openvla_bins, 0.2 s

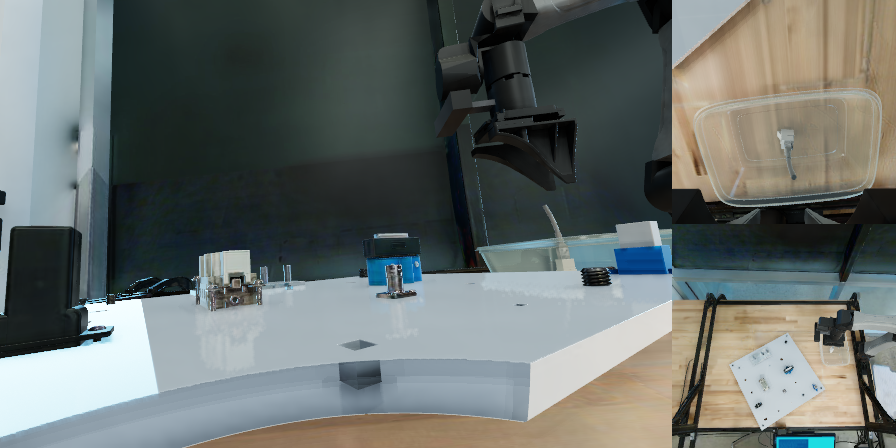R 305 -62 420, 9 99 -14, 8 13 99, 38. Camera 50, -7 -99 13

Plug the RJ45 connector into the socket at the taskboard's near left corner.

126 141 129 130 136 137 135
